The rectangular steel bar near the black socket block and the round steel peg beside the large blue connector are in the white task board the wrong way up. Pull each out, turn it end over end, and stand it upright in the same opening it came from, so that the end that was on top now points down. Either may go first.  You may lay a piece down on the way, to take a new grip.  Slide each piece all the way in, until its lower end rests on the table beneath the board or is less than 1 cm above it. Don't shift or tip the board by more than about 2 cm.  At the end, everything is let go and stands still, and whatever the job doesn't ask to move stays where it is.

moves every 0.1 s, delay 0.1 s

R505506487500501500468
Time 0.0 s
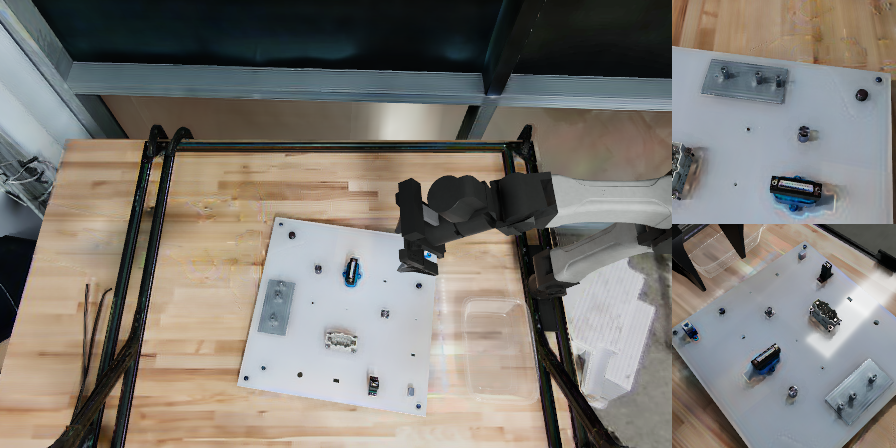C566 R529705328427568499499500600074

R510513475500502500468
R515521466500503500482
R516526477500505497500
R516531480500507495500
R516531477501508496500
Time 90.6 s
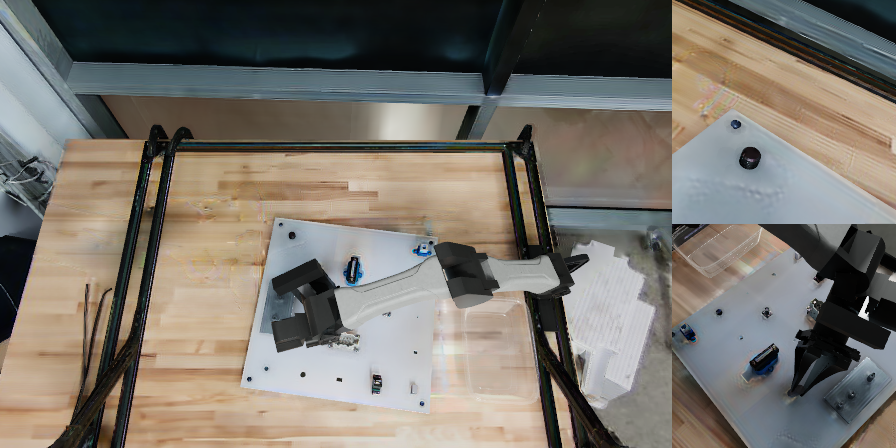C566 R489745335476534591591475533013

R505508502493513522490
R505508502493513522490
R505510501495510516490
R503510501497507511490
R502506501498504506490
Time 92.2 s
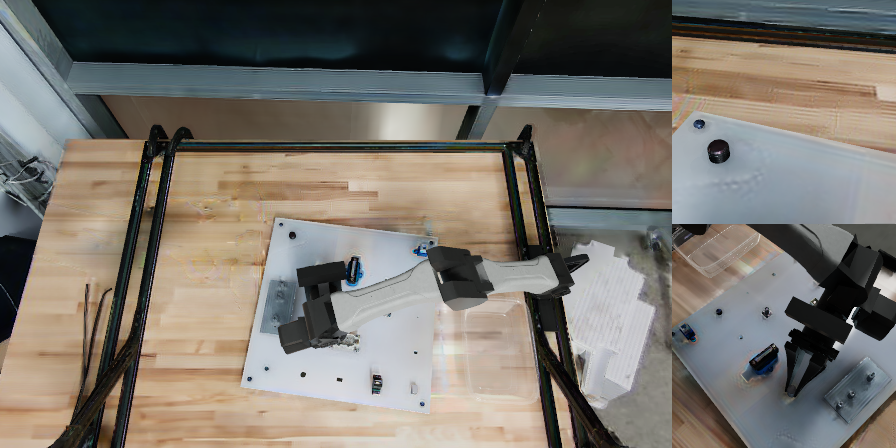C566 R491751336483533593598500518013

hold
hold
hold
R501499500500500500525
R501499500500500500525
R501499500499500500522
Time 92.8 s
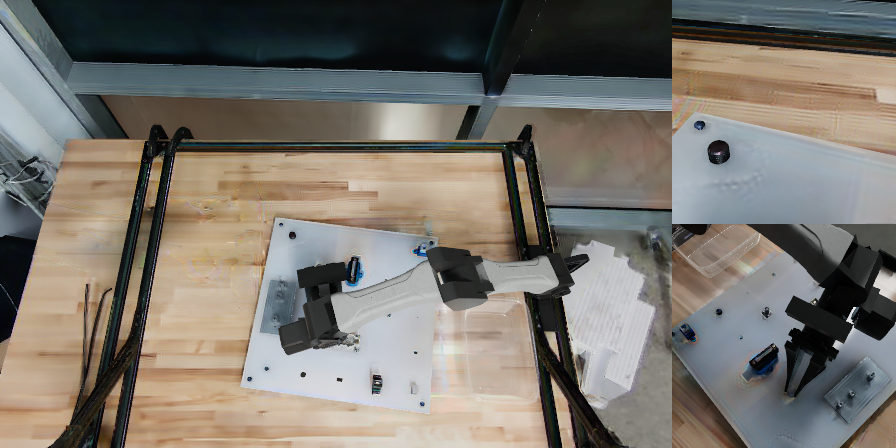C566 R492751336483531594598497519035

R497499498497501502500
R498499498497501502500
R498499498497501502500
R498499498497501502500
R498499498497501502500
R498499498497501502500
R496485497496501505500
R494471497495501509500
R493463497494501511500
R492455497494501513500
R492449498496500514500
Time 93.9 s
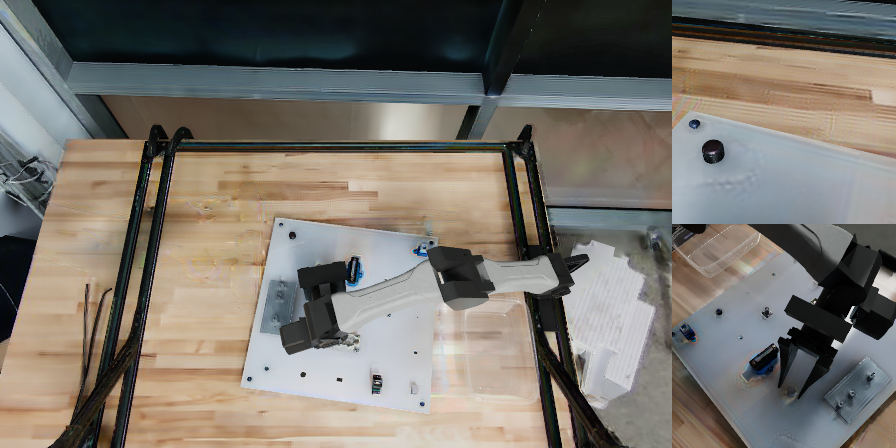C566 R492750336483533593598498519037

R492445499497500515500
R493447500498500514500
R494450501499500512500
R501459490495496506500
R507465478490491501500
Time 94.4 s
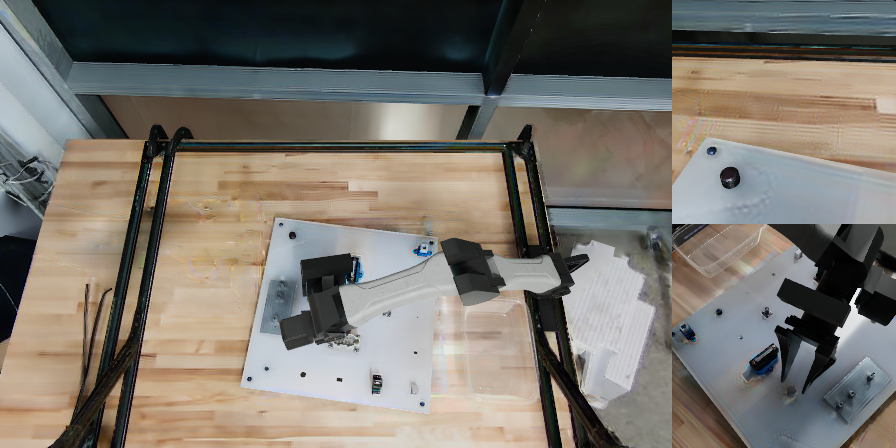C566 R491742335480536591598507518037

R511468472487489497500
R512468468487488495500
R509472469489489495500
R505476479492492498500
R504477483494493499500
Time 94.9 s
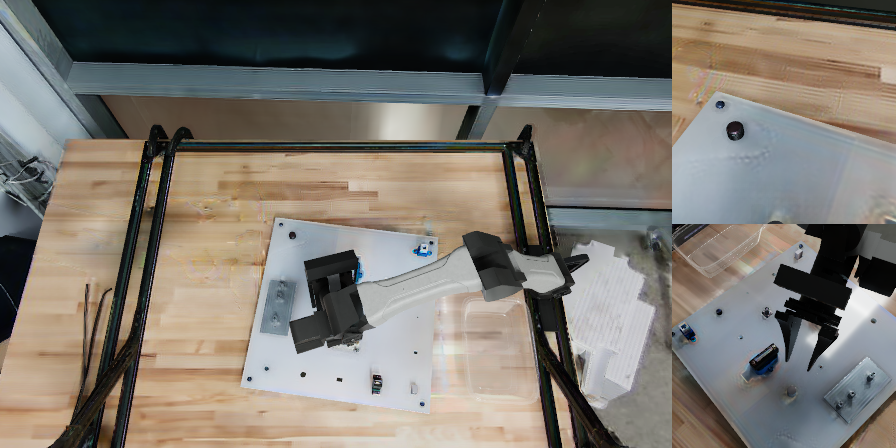C566 R495739326476551582596502528037

R504475486495494500500
R503472485495495501500
R503471485495495502500
R501470486495495504500
R499468486495495505500
